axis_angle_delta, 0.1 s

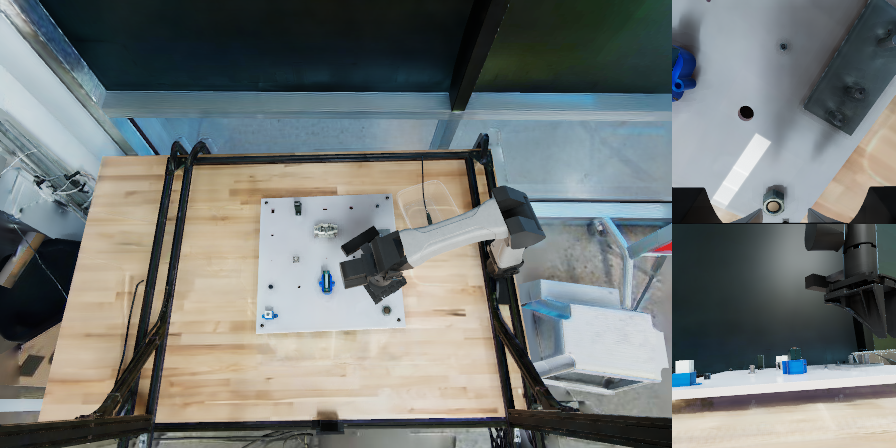R 315 87 87, 3 -10 -99, -85 -53 3, 39. Camera 432 317 1076, 0 -40 -92, -100 2 -1

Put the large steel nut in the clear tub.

position: -0.4 2.7 -0.8; rotation: 0.92 0.21 0.32 6.5; gripper: 3.8
